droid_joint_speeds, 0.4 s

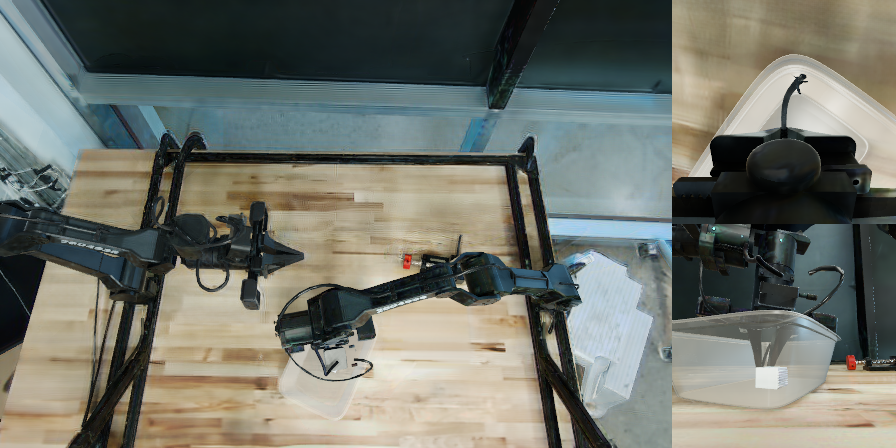R joints 12 142 120 -62 2 -90, 495 97 17, 11 -1 -99, -97 -21 -11, 7. Camera 465 296 1044, 1 -42 -91, -100 -2 0

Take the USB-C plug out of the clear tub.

[0.00, -0.13, 0.22, -0.34, -0.01, 0.27, 1.00]
